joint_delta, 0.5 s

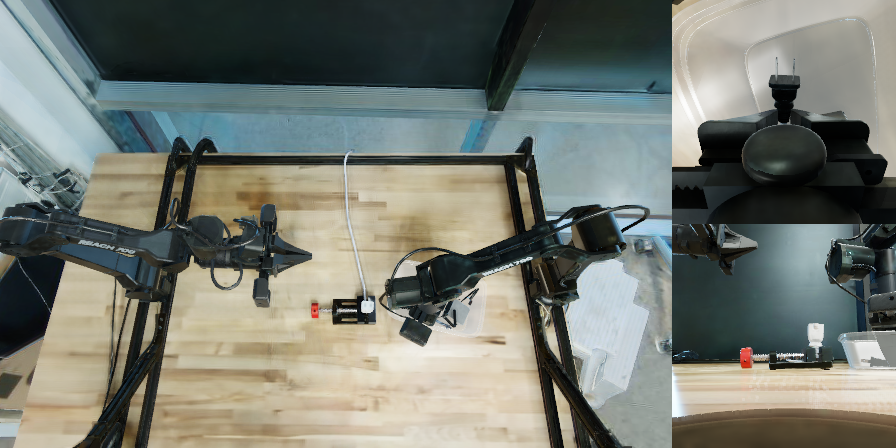R joints 8 100 55 -44 -2 -143, 288 48 16, 3 4 -100, -47 -88 -5, 11. Camera 467 295 1034, 2 -42 -91, -100 -2 -2

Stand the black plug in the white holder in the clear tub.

R497474541433500498489
